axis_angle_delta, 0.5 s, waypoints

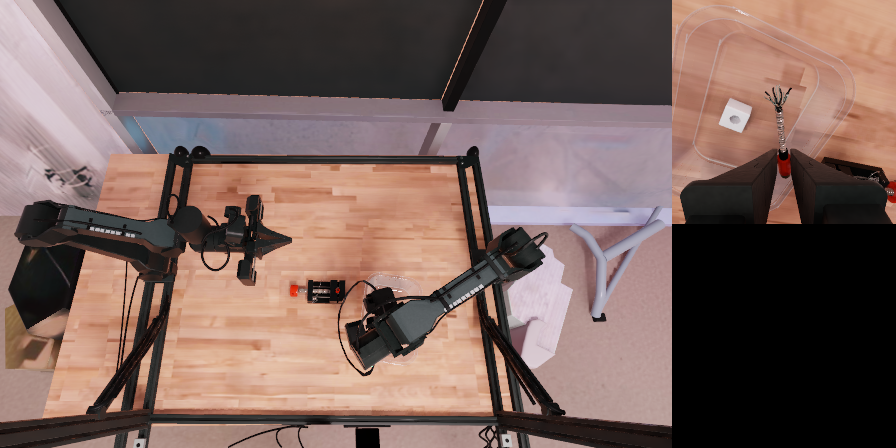R 322 156 98, 7 -19 -98, 97 26 2, 10. Camera 473 301 1055, -4 -40 -92, -100 1 4

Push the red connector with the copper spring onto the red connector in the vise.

position: 3.9 -3.5 2.3; rotation: 0.88 -0.18 -0.45 33.2; gripper: 0.0
